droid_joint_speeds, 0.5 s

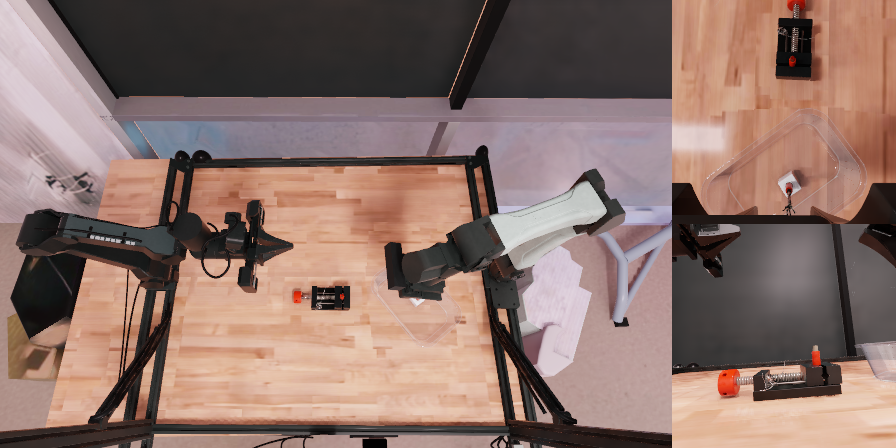R joints 17 77 66 -58 5 15, 252 76 159, 38 3 -93, 2 -100 -2, 46. Camera 461 319 1074, -2 -40 -92, -100 1 2

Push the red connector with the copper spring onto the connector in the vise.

[0.01, 0.01, -0.01, 0.01, 0.00, 0.01, 0.37]
